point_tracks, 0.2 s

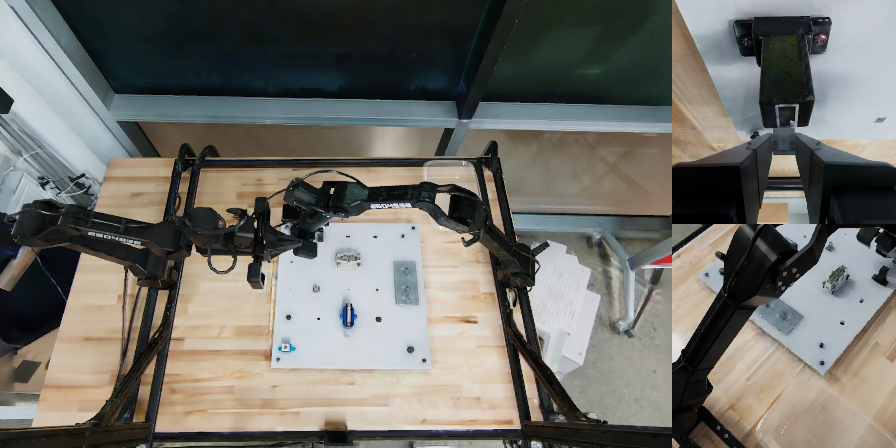R -115 23 1050, -57 35 74, -1 90 -44, 16. Camera 1010, 0 -43 -90
0: (316.9, 216.2, 0.961)
1: (293.6, 226.6, 1.058)
2: (292.9, 238.7, 1.042)

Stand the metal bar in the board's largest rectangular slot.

0: (317.3, 216.9, 0.966)
1: (293.9, 230.1, 1.060)
2: (293.5, 236.8, 1.051)
